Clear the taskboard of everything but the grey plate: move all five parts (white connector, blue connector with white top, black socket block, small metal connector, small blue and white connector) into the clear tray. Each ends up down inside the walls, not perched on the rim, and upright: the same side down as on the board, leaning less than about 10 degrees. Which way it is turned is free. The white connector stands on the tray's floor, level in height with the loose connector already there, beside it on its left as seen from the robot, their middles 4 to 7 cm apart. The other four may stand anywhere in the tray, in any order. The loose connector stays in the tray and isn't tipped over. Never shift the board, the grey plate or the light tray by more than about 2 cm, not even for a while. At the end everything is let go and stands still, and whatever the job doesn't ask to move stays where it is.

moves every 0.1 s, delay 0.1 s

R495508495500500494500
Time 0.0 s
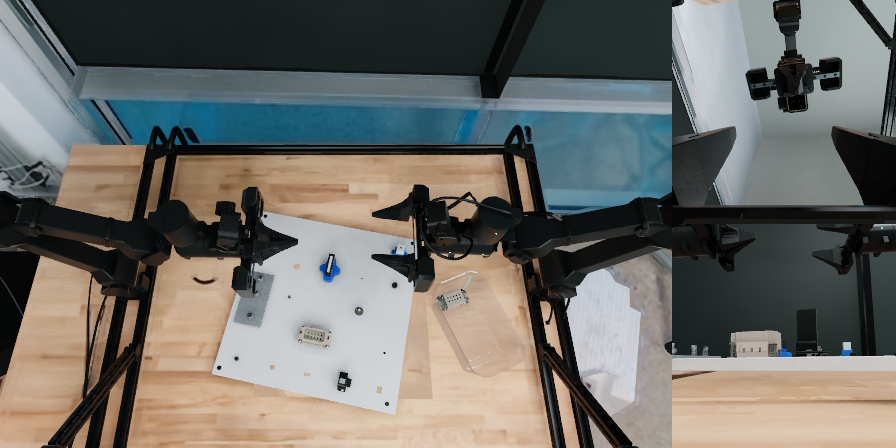C565 R515688329400501504495489401080

R490516490499501488500
R487523485499501483492
R486523485499501481492
R486525483499500480491
R485525483499501481495
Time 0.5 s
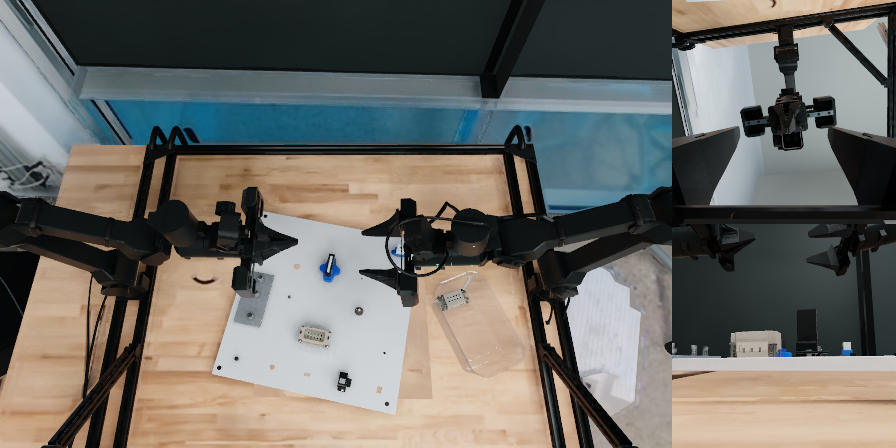C565 R510699322404528505491489401072

R485527484499501481493
R486524484499501481495
R487527484499501480493
R487524482499501481495
R486526483499501481493
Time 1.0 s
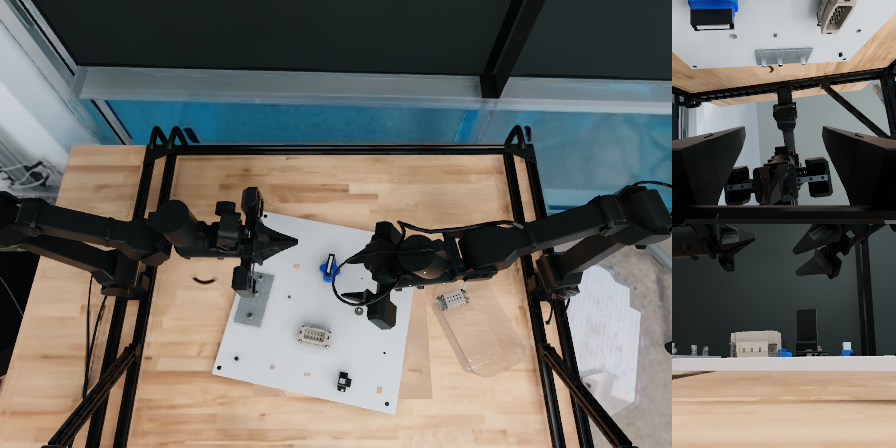C565 R503710315417555506487491401063

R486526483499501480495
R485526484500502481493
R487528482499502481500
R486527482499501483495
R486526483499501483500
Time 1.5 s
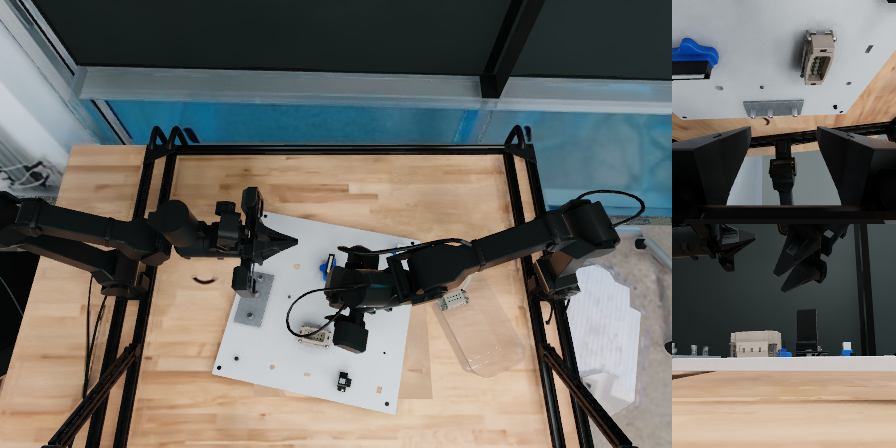C565 R495724306442581507481495402054

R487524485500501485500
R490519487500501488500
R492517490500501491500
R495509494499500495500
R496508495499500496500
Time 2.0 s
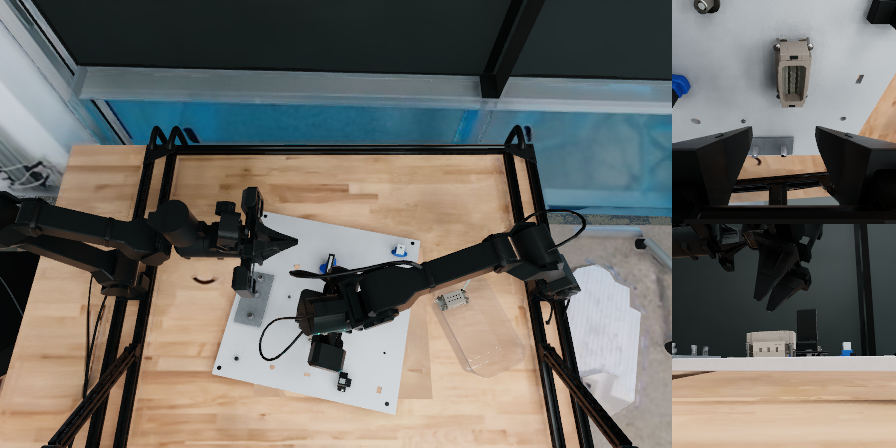C565 R491734300458591508479499402052

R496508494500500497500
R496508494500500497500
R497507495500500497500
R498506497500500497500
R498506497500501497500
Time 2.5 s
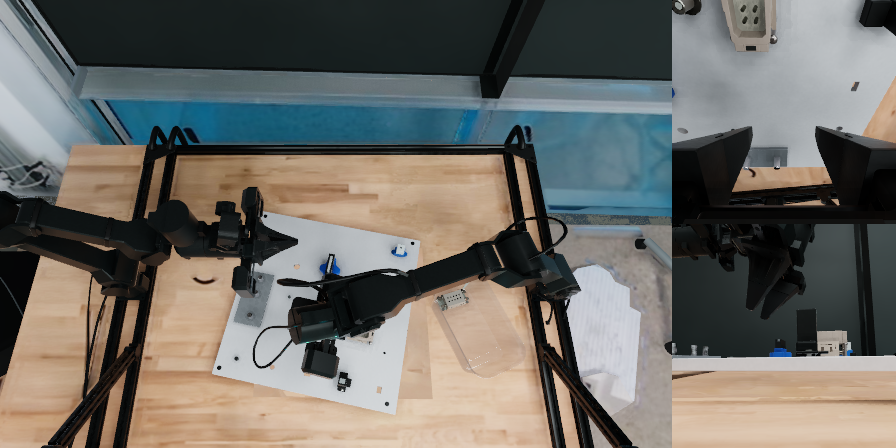C565 R489737298462592507480499402052

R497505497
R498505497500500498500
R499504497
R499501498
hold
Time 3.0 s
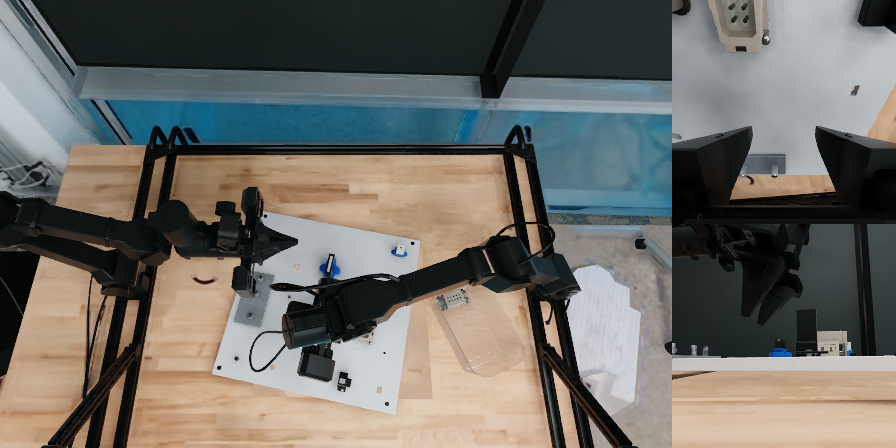C565 R488739297465593508479500402052

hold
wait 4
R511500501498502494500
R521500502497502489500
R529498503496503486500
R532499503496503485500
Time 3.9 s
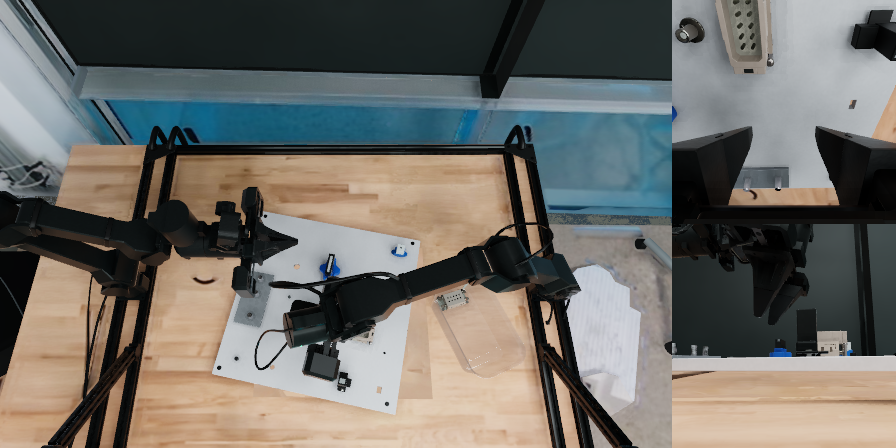C565 R494739297475597506477500403052

R519497502498502491500
R516499502498502492500
R518499501498502492500
R520500501498502492500
R513500502499501495500
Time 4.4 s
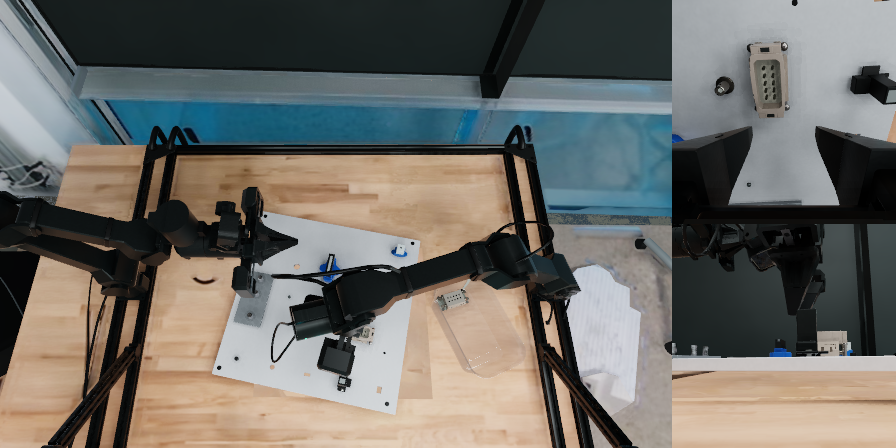C565 R504739298492600502473500404052

R508502501499501497500
R509501500499501497500
R511502501500500497500
R508502501500500498500
R507502501499500498500
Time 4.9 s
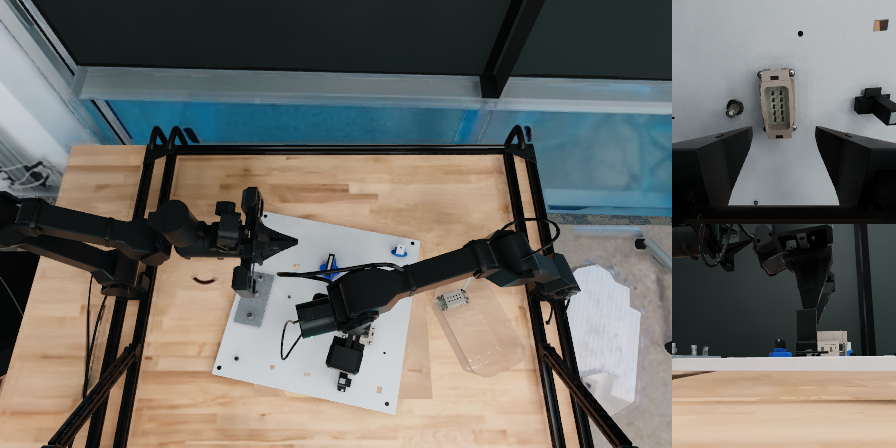C565 R509740298498600501472500404052

R506501500499500498500
R506501500
R506501500500501498500
R505501501
R502500500
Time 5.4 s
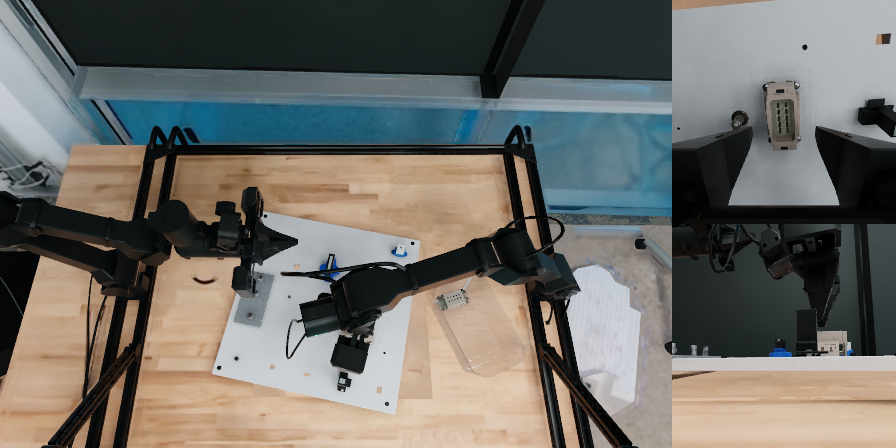C565 R512740299501600500471501404052

hold
hold
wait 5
R500504500
R501509500
R501512500500500500493
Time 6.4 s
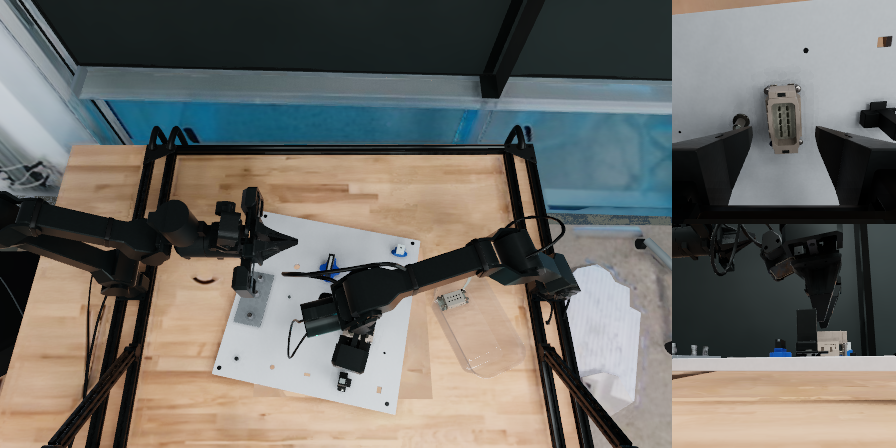C565 R512741299501600500471501404052

R500512500500499500493
R499509500500499500487
R500508500500500500490
R500504500500500500470
R499502499500500500475
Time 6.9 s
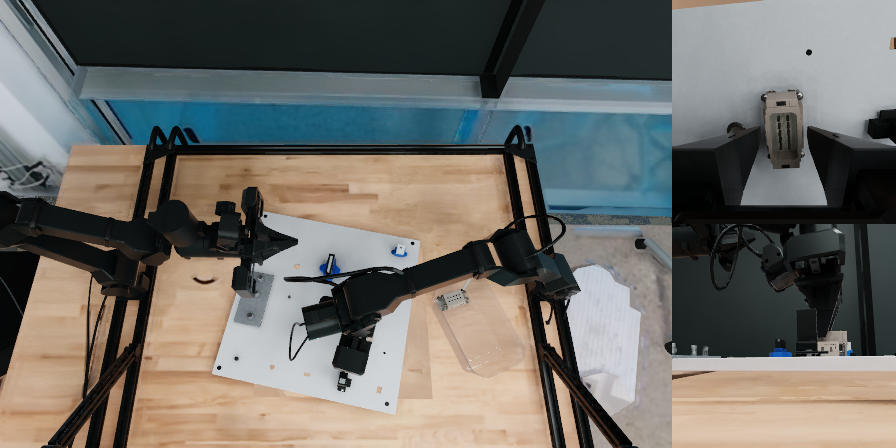C565 R512746299501600500471500404029

R499493501500500500485
R500486500500500500487
R499470500500500501487
R500458500500501500487
R500471499
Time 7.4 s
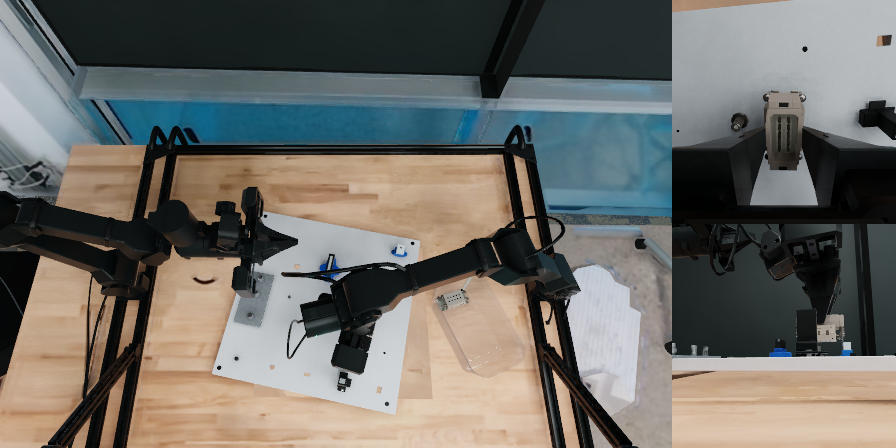C565 R512738299500600500471500404028

R501491500
R499502500
hold
hold
R514497501500494500490
R528494503500489500490
